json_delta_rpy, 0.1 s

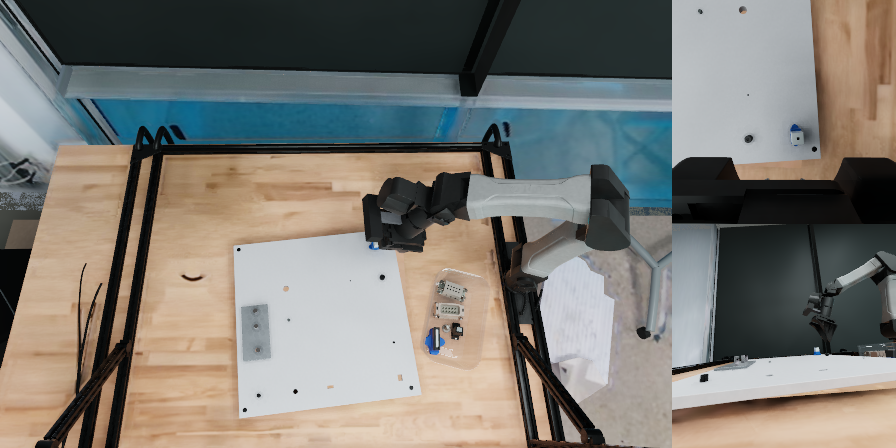R 280 -65 101, 36 0 -93, 5 -100 2, 37. Camera 446 308 1057, -2 -40 -92, -100 1 1

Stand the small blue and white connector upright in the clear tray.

{"arm": {"position": {"x": 2.2, "y": -2.9, "z": -0.1}, "rotation": {"roll": 0.2, "pitch": 0.0, "yaw": 0.3}}}
